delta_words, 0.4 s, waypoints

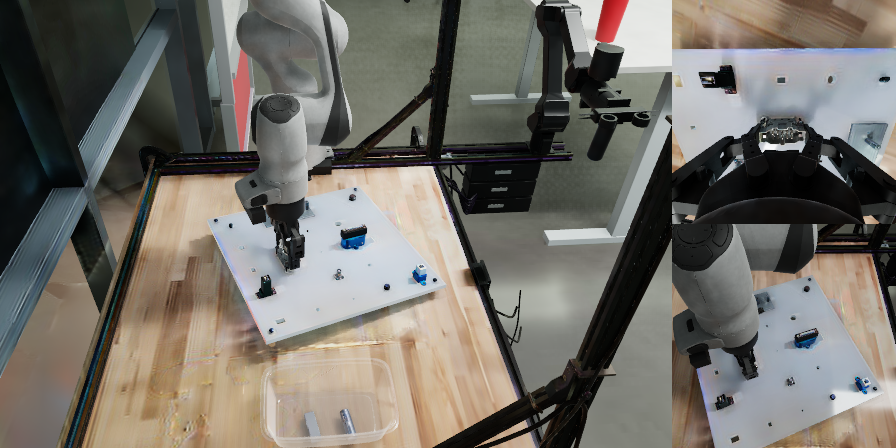R -100 775 866, -1 100 1, -41 -1 91, 61. Camera 845, 0 63 78, 100 0 0

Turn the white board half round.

R left 17 up 6 away 44 cw 27 tipright 1 close 40
